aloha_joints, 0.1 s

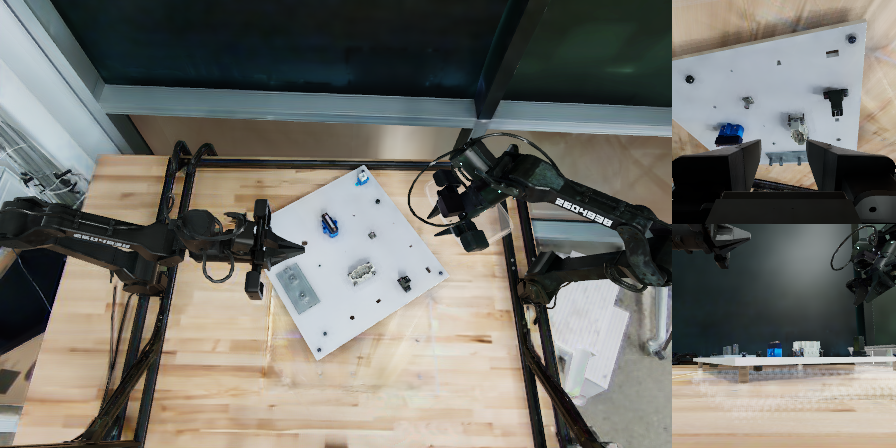R joints -38 68 54 -52 -26 -53, 253 -105 178, 55 12 -83, -32 94 -8, 39. Camera 470 308 1050, 1 -43 -90, -100 -2 1
[-0.667, 1.195, 0.943, -0.908, -0.447, -0.921, 0.48]

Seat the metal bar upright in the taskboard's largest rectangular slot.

[-0.724, 1.294, 0.990, -1.009, -0.355, -1.085, 0.47]
